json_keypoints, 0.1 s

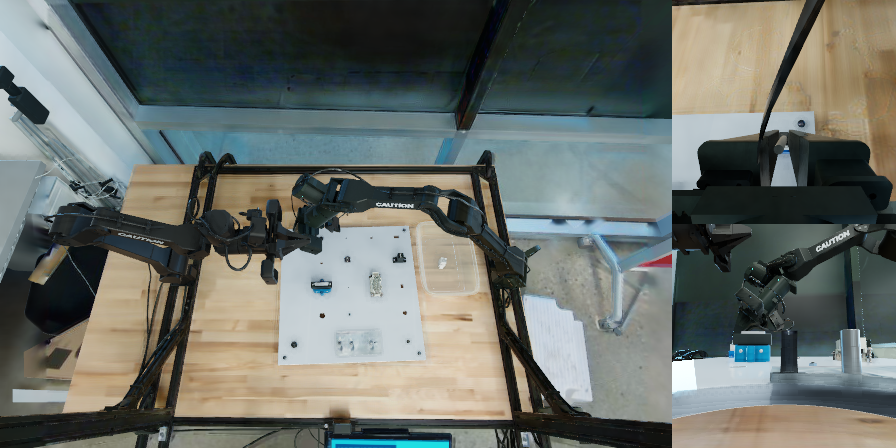R 593 -109 90, 62 10 -78, 5 -100 -8, 8. Camera 464 313 1027, 1 -43 -90, -100 -2 -1
{"arm": {"points": [518.1, -121.1, 182.7, 592.1, -95.2, 90.8, 593.6, -123.3, 88.4]}}

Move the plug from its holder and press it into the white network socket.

{"arm": {"points": [522.2, -117.4, 182.0, 592.8, -98.3, 86.4, 593.8, -118.2, 85.2]}}
